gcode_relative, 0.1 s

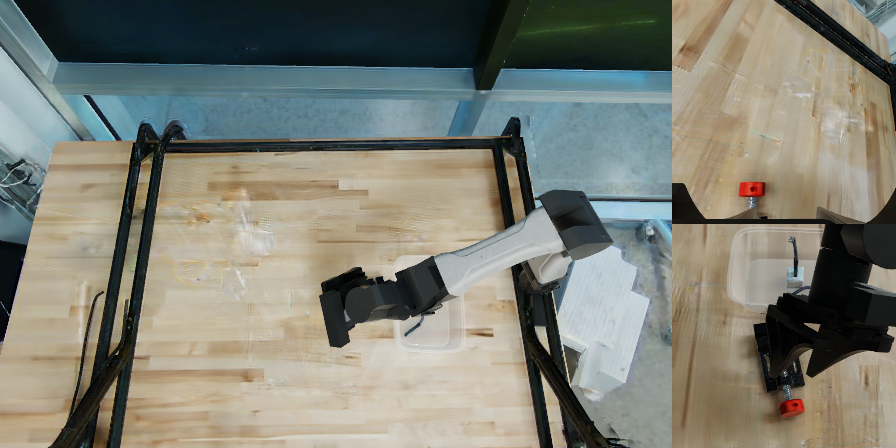R 441 47 118, 73 -22 -64, 19 -84 50, 51. Camera 446 316 1076, -1 -40 -92, -100 1 0

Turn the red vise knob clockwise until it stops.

G91 G1 X0.2 Y-0.1 Z0.6 A0.0 B0.0 C0.0 S52.5
